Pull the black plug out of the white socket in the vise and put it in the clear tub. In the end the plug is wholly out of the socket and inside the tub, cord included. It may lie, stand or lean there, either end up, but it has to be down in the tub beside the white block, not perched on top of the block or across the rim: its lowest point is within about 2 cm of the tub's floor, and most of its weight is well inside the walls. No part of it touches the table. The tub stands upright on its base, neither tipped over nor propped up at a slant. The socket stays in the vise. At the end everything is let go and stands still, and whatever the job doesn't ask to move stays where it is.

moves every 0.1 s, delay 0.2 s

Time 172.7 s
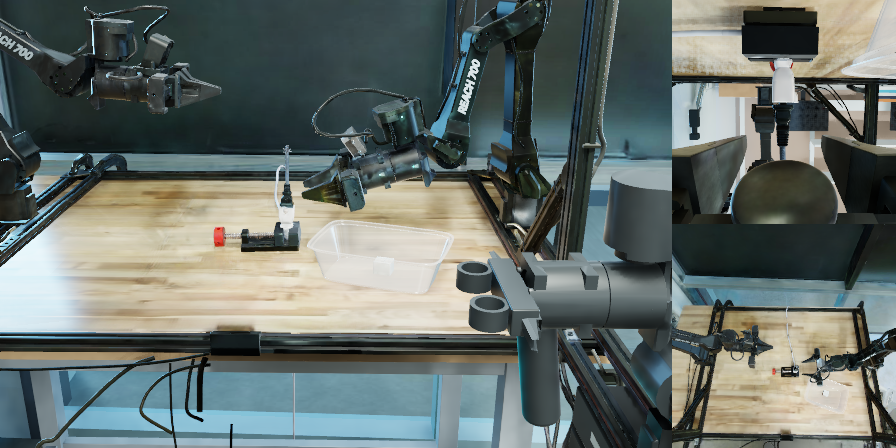C520 R486588538404526498502501400059

hold
hold
R492502499500500500487
R484504500500501500487
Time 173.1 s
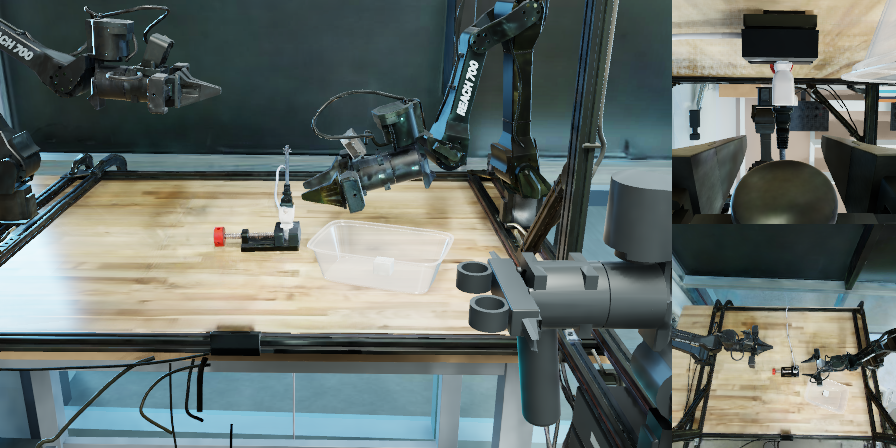C520 R486589538404526499502501400059

R479505500500500500480
R478505501500500500487
R484504500500500500486
R492502500500500500493
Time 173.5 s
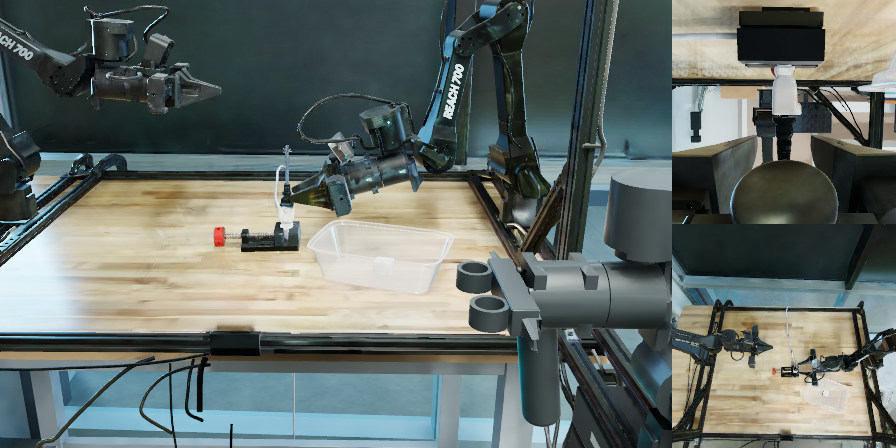C520 R480591539404527500501500400039

R497500500500500500468
R498499500500500500471
R499500500500500500483
R499500499500500500488
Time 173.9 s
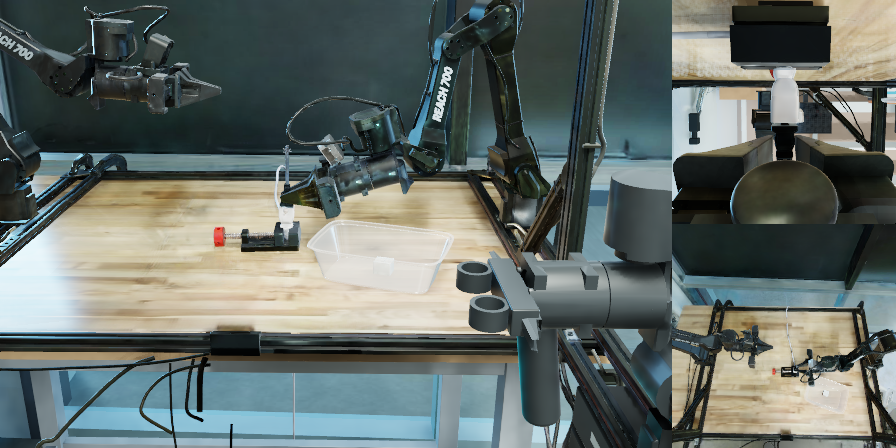C520 R477592539404527499501500400017

R499499499500500501488
R500499500500500501488
R500496500
R500495500
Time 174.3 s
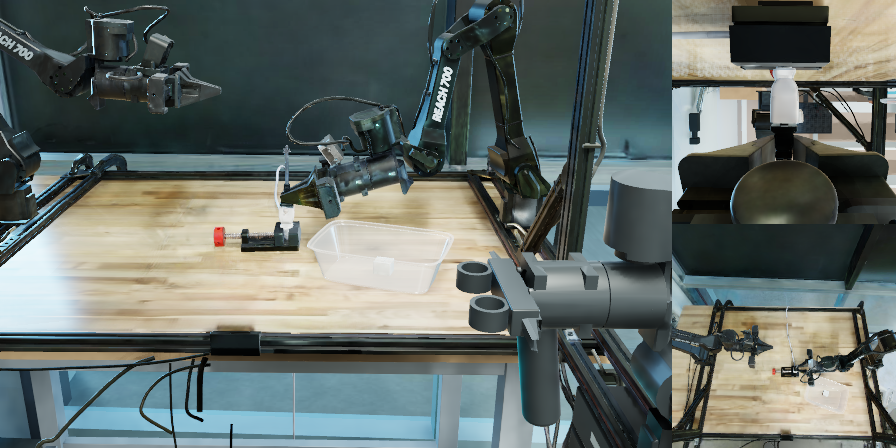C520 R477592538404527500500500400013

R499487500
R500481500
R500479500
R500481500
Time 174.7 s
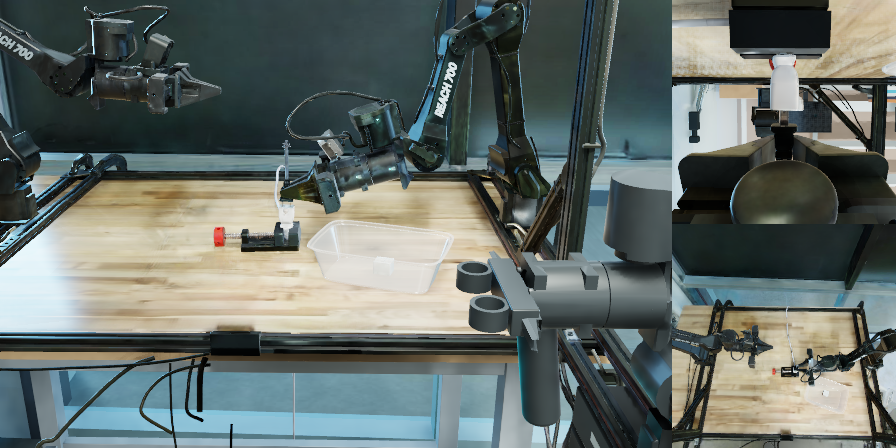C520 R477589538404527499501500400013

R500490500
R499496500
hold
hold
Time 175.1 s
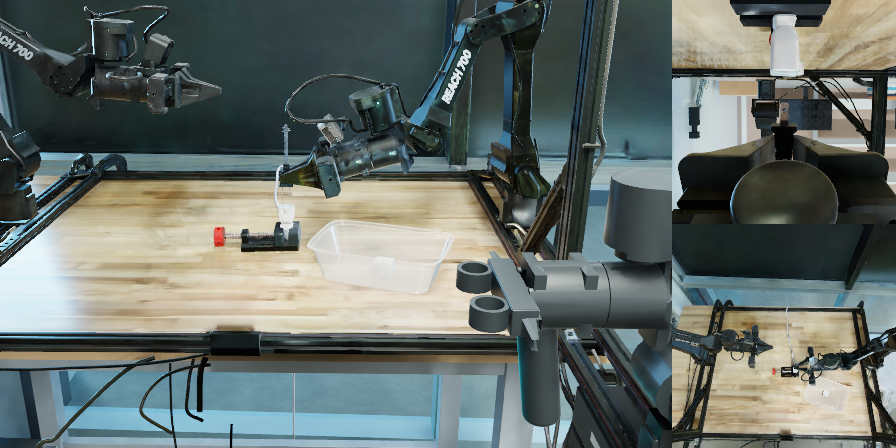C520 R477583539404527499501500400013

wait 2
R506500495500500496490
R512500492499501493490
R521501485498502487490
R527501481498504483490
R530501478498504481490
